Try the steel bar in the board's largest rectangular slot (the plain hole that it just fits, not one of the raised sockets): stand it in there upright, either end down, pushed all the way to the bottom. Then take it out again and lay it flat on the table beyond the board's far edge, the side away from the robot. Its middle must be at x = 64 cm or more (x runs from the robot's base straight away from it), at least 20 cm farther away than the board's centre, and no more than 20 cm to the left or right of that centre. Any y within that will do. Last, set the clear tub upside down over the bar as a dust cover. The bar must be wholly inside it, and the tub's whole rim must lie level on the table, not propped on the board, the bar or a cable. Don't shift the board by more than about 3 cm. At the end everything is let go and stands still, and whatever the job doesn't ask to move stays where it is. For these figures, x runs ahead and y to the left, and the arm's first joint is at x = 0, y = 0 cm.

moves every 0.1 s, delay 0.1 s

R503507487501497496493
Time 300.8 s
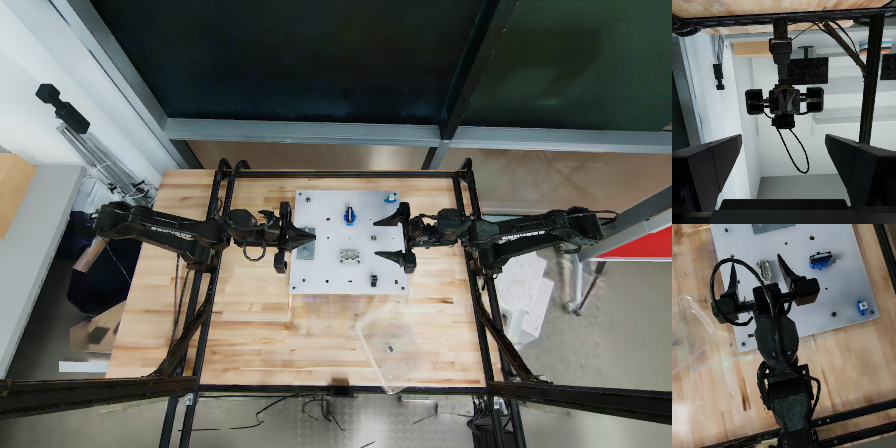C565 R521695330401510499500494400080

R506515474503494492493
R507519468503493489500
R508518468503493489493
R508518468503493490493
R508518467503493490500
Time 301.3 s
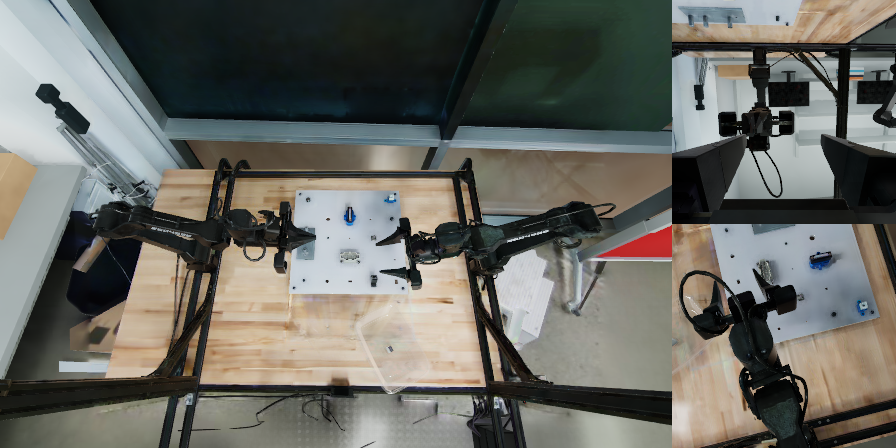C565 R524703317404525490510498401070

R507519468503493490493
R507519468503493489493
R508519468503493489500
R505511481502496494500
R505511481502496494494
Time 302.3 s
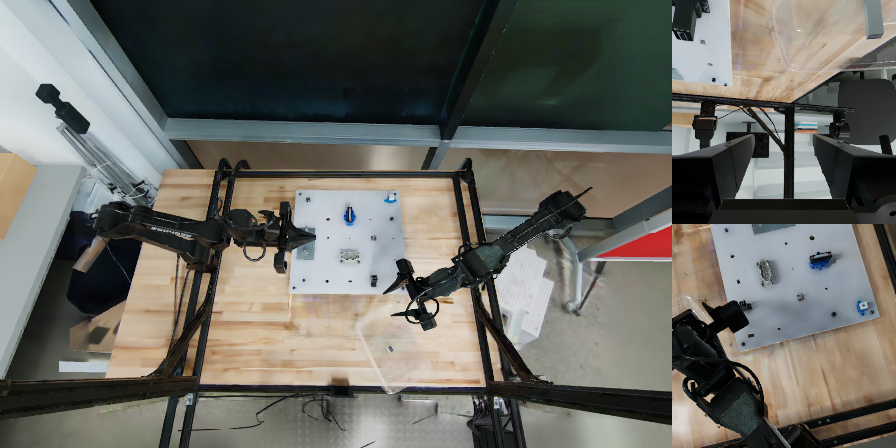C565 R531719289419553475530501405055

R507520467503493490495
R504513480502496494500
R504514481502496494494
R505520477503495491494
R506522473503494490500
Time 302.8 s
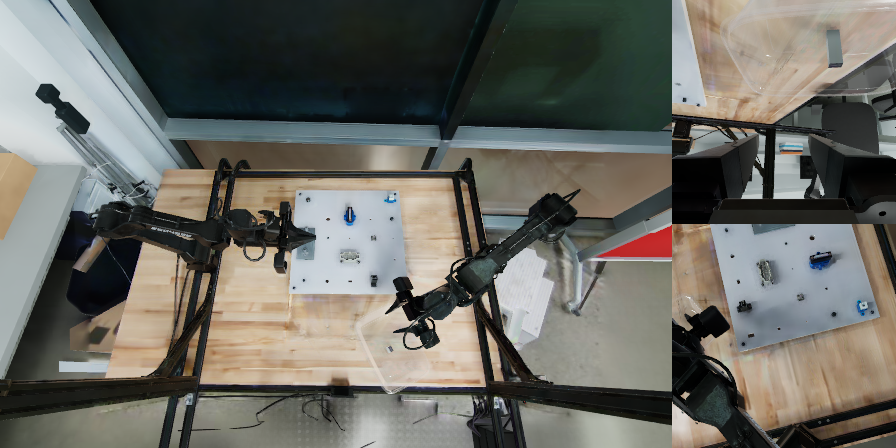C565 R533726279428563472537500407047

R503515482502496493500
R502514487502497495500
R501515488502498495500
R501515489502498496500
R501512491502498496500
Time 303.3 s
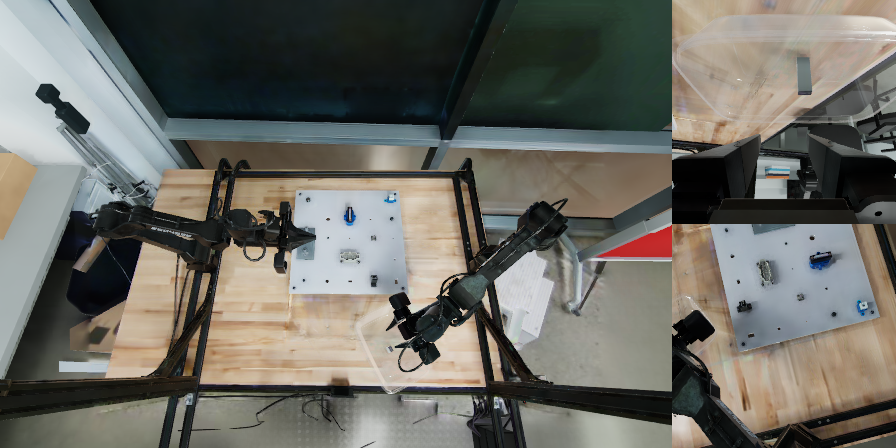C565 R535735270438573470543500410044

R501510493502498497500
R501508494501499498500
R501507496501499498500
R500505496
R500505496501499498500
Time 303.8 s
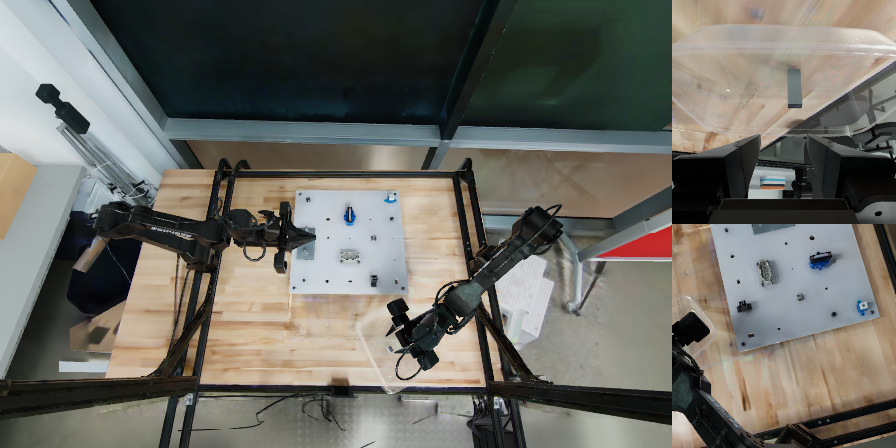C565 R536740267443576470545500411044

R500505496
R501504496501499498500
R501503498
R500501498
hold
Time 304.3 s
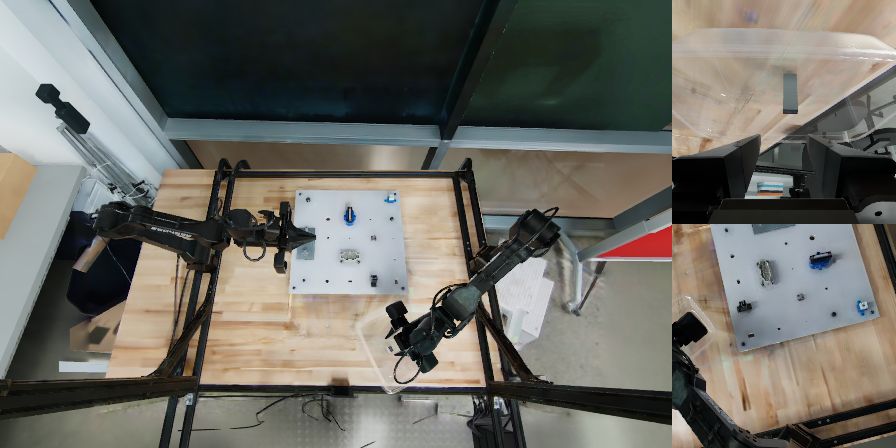C565 R536742265445578471546500411044

hold
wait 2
R501507497502499496494
R502514496504499492494
R502514495504499491500
R501511497504499493500
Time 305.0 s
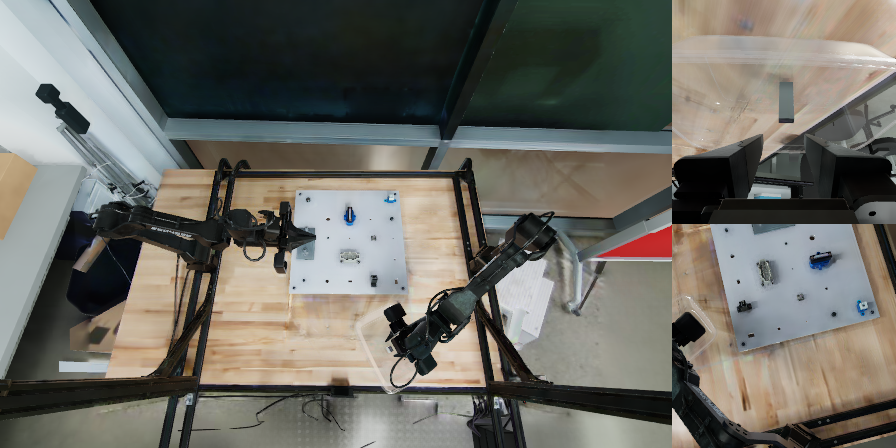C565 R536745264451583473547499412039

R500509498503499495494
R499507499502500497494
R499506499502500497500
R499506500502500497500
R500505500
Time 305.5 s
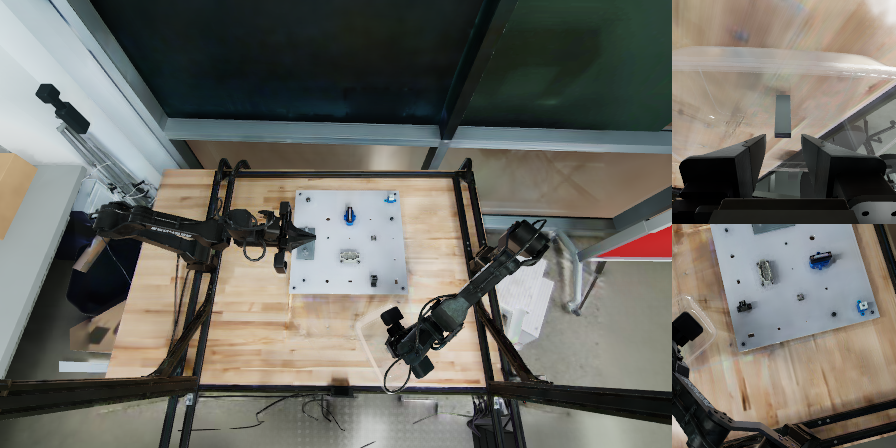C565 R537749263457587477548500412033

R500504500500500499494
R499504500500500500494
R500504500500500500469
R500502500500500500471
R500500500500500500484
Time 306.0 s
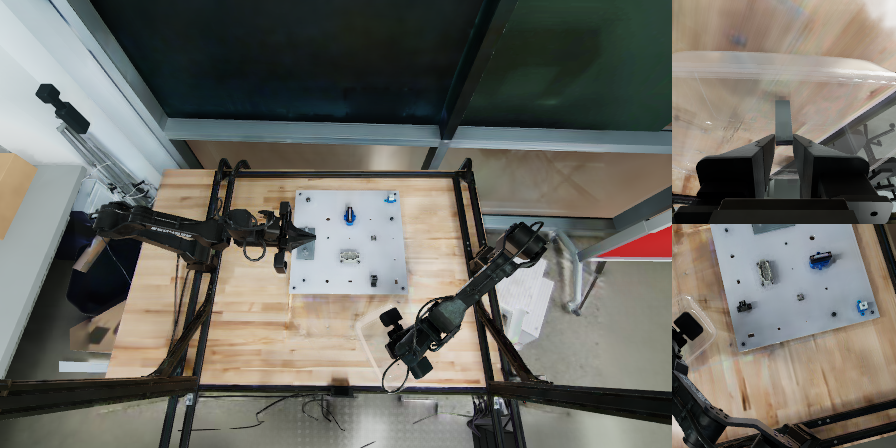C565 R536751263459588477548499412016

R500500500500500500484
R500500500500500500484
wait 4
R501478501
R501455501
R504448512499503500490
R506454522498506500490
R508475531497508500490
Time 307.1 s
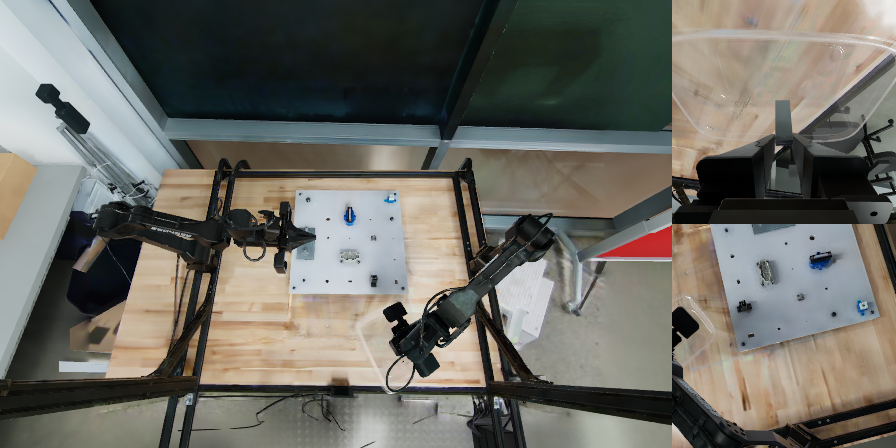C565 R538736266458588477546499411016

R508491534496509501490
R509500536496510501490
R509500537496510501490
R509499536496509501490
R509500536496510501490
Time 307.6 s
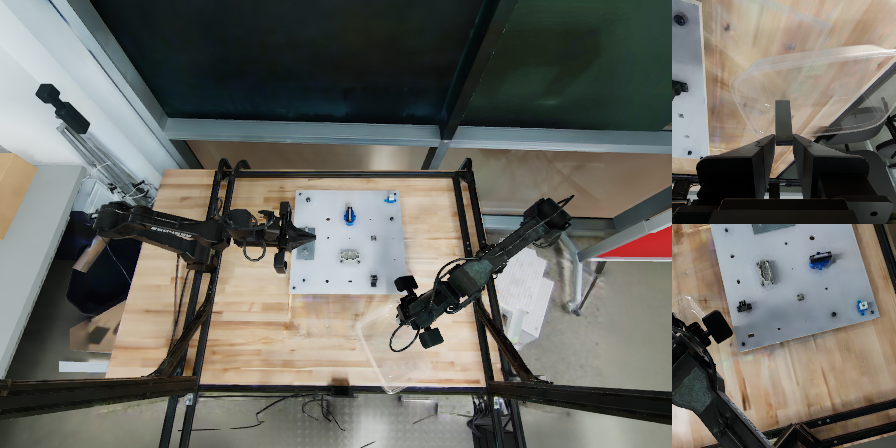C565 R542731283453586479531494405016

R506499521497506500490
R506500521497506500490
R507499529497508501490
R509500537497510501490
R506500522498505501490
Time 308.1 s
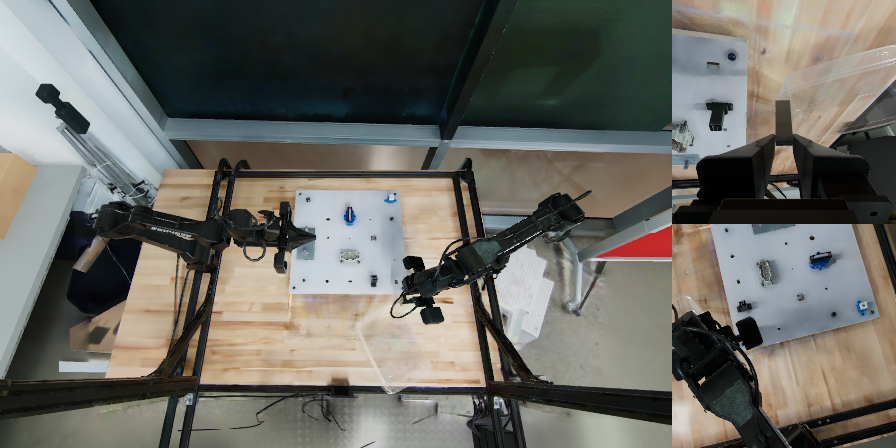C565 R546731298450584481517488402016

R505501522498505501490
R507503528497507501490
R507503532497509501490
R505503521498506500490
R500508512499503500490
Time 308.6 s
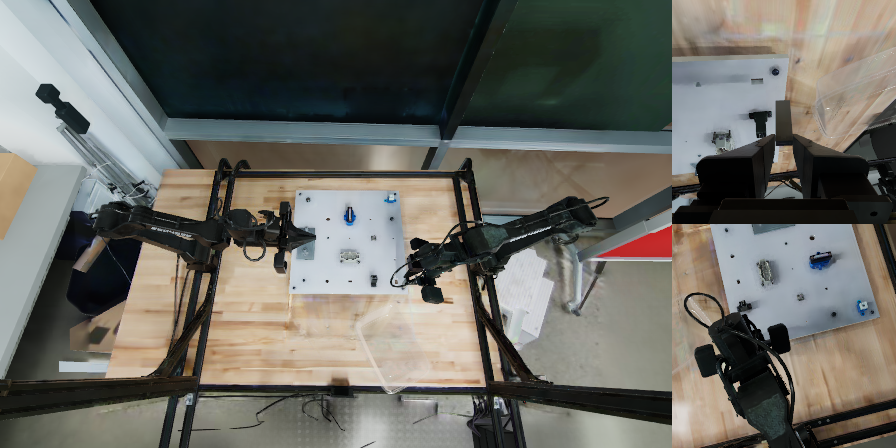C565 R549732311446583484505484401016

R498513507
R497515506499501500490
R498512504
R498510503
R499508503
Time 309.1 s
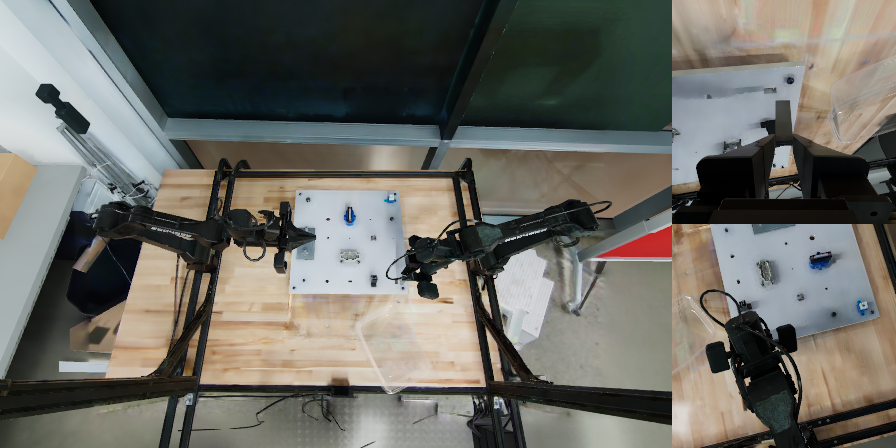C565 R548737314446583484503483402016

R499506502500501500490
R499505502
R499506502
R499506502
R499505501
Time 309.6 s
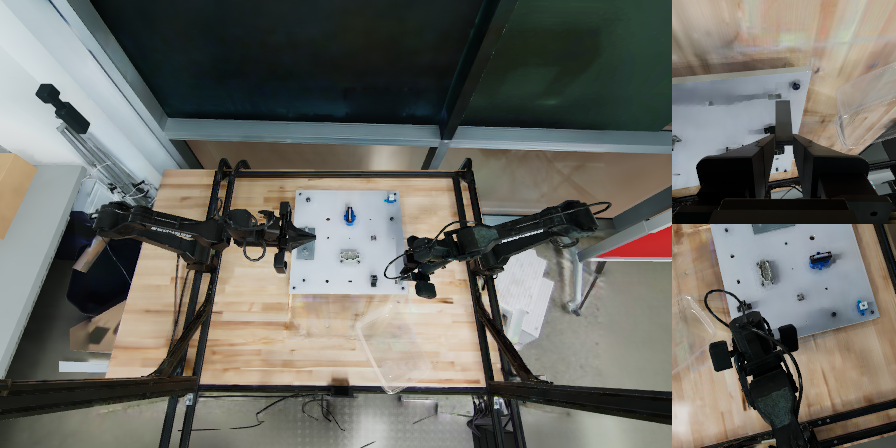C565 R547740315446583484502483402016

R499502501
hold
hold
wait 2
R498501501497500493490
R496502501493500485490
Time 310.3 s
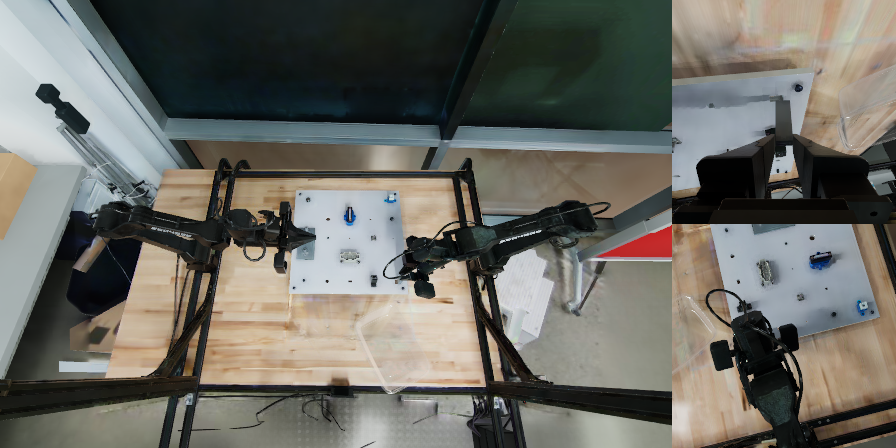C565 R547741316446583484502483402016

R495502501492500481490
R495504502493500481490
R494506502496500482490
R494507501498500482490
R497507500500500489490
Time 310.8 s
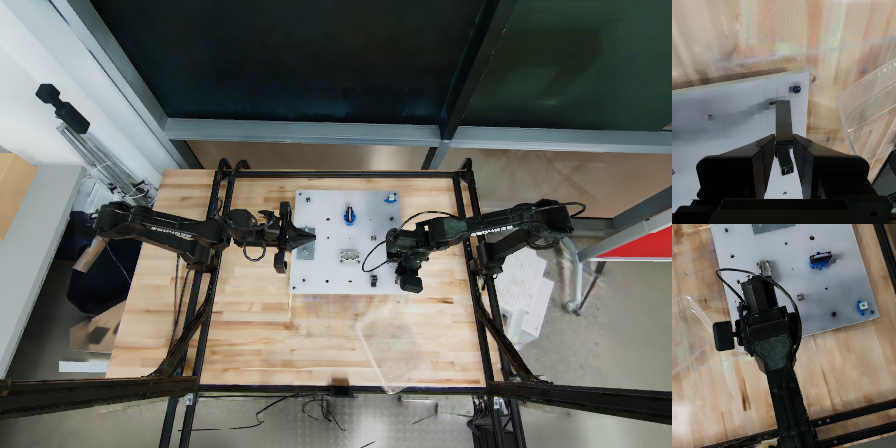C565 R545743316475593475494472404016

R499506501500500497490
R498505504
R497504506
R496503506
R496502507
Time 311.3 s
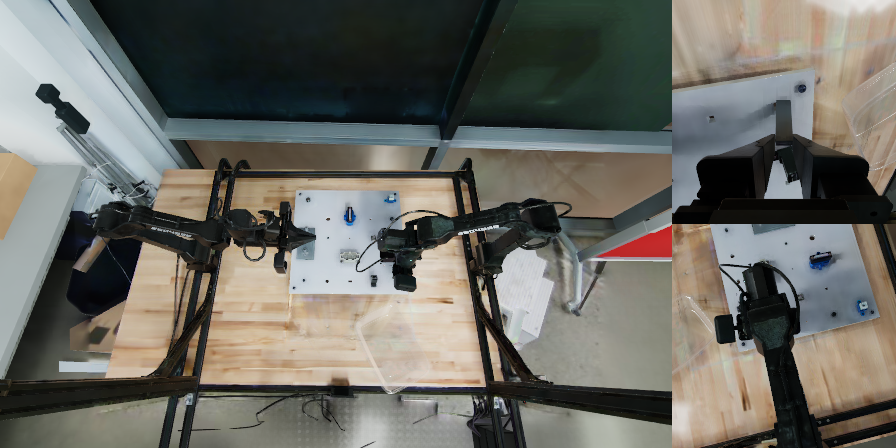C565 R544745317480594474493472404016

R499501504505499504490
R501500501510498510490
R504501499513499512490
R504501499513499512490
R504501499512500512490
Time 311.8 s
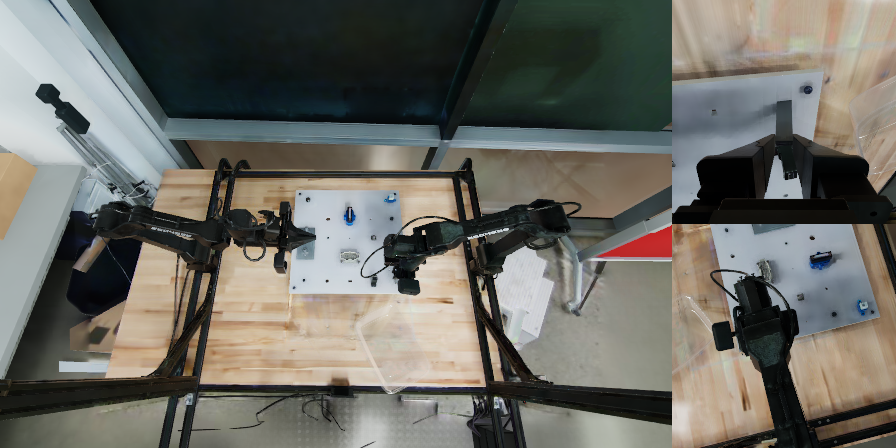C565 R544746317469594484499483401016

R504501499510500511490
R502501500507501507490
R502501499505501506490
R503502499505501506490
R502502500503500504490
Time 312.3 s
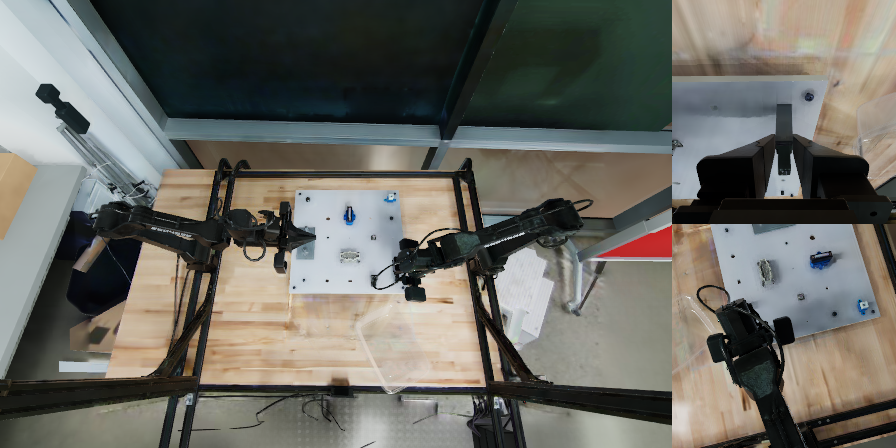C565 R545746317455589497501497400016

R501503499
R501505499
R501504499
hold
hold
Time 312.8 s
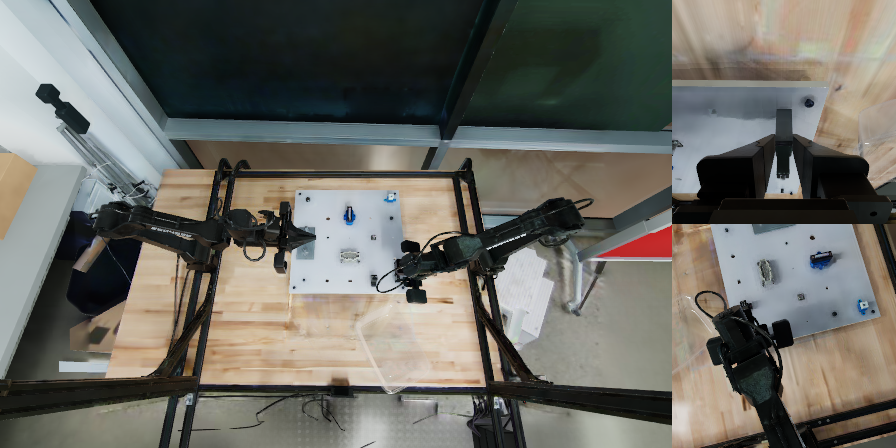C565 R545748317453588499501499400016

hold
R500505500
R500509499
R501508500
R500506500
R500506500
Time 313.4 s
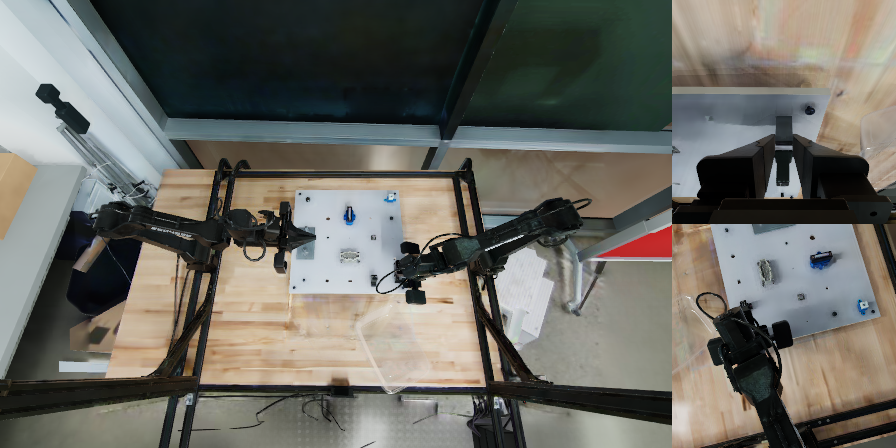C565 R545750316453588499501499400016

R500505500
R500504500
R500504500
R500503500
R501503501
